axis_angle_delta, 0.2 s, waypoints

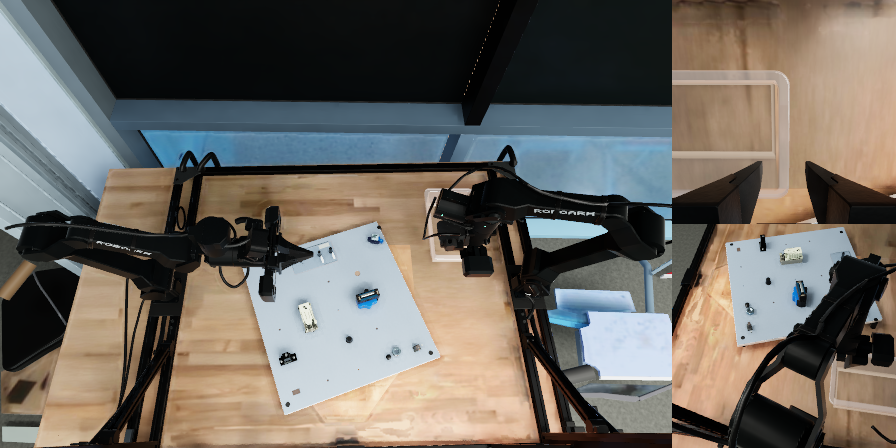R 170 -63 120, -1 -1 -100, 1 100 -1, 31. Camera 482 327 1047, 0 -44 -90, -100 1 0

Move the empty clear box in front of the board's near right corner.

done
